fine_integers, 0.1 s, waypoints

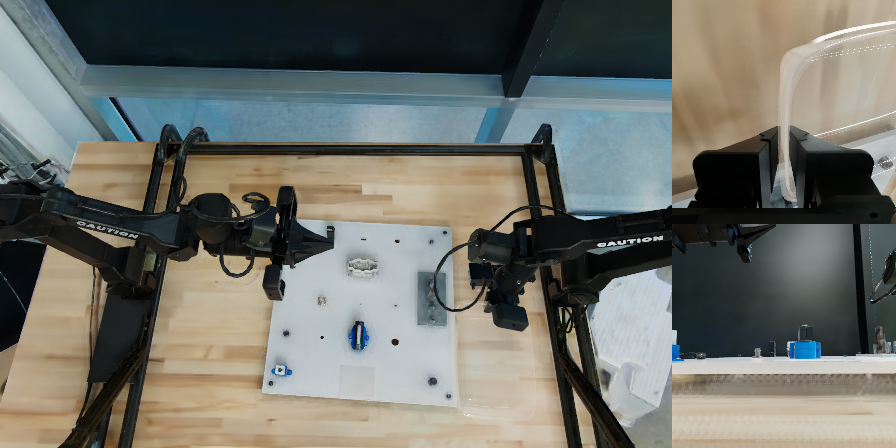R 170 42 50, 22 32 -92, 5 94 33, 5. Camera 453 326 1033, 3 -43 -90, -100 -3 -2
17029,4171,4960,1266,28886,4880,539

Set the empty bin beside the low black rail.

16993,2000,10900,1406,29022,4954,0
